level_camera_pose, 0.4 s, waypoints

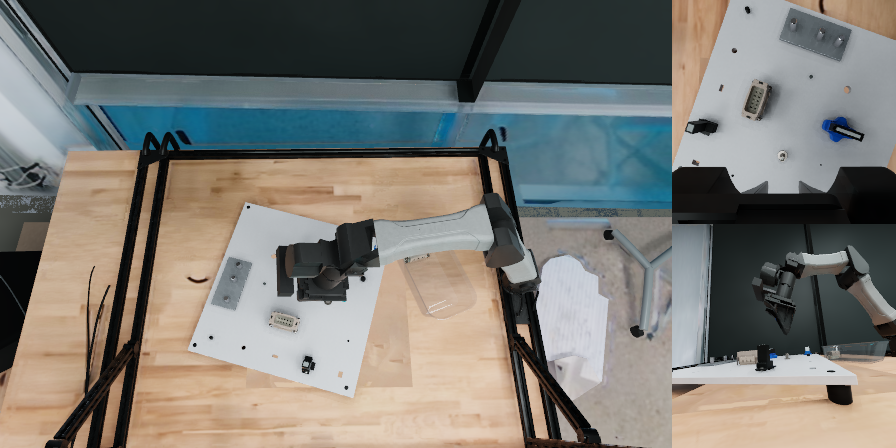R 1 933 256, -33 94 -3, -8 1 100, 36. Camera 1057, 1 92 40, 100 -1 0
R500733314467594497492501600036

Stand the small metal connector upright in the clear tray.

R501740314479598499493499600036
